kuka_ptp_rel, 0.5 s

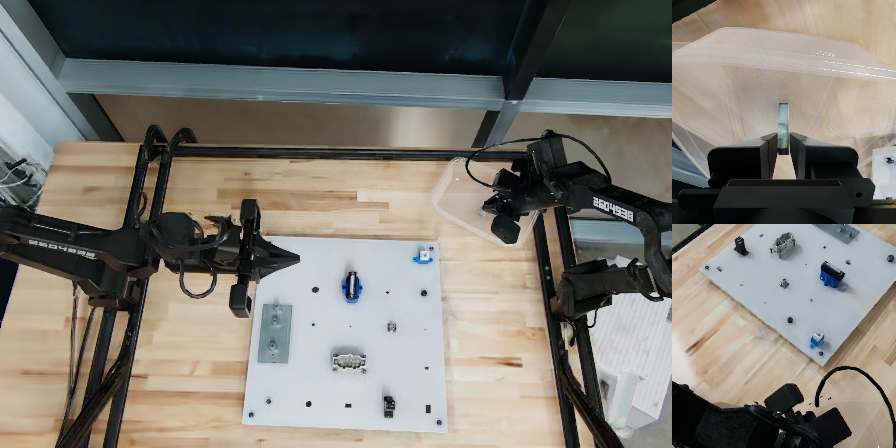R joints -73 74 28 -20 -26 -45, 146 -217 45, 53 -22 -82, 38 93 -1, 10. Camera 466 293 1034, 1 -42 -91, -100 -3 0

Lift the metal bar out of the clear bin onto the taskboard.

PTP_REL {A1 0.89, A2 -0.45, A3 6.73, A4 -9.51, A5 -0.99, A6 7.65}
GRIP(0.0)
